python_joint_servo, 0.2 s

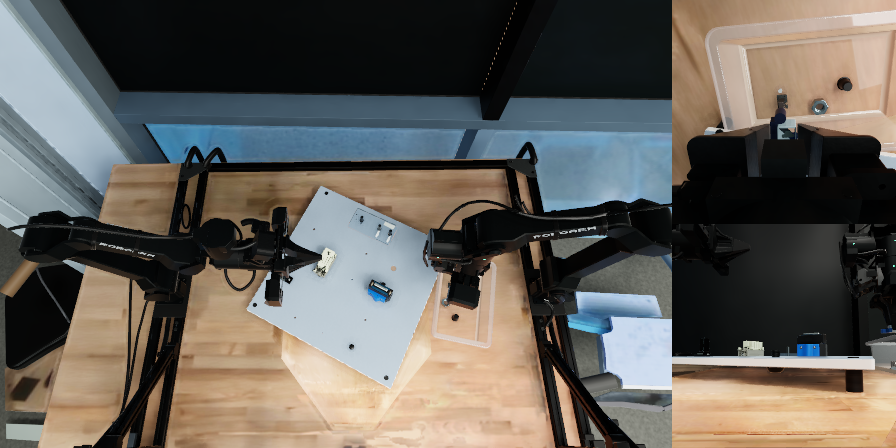R joints -4 79 54 -66 0 13, 214 -14 98, 0 -1 -100, 28 96 -1, 22. Camera 480 311 1054, 2 -43 -90, -100 -1 -2
arm.servo_j([-0.062, 1.379, 0.949, -1.145, 0.007, 0.226])
arm.gripper.move(0.022)

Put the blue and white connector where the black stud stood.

arm.servo_j([-0.157, 1.470, 1.028, -1.132, 0.015, 0.184])
arm.gripper.move(0.009)
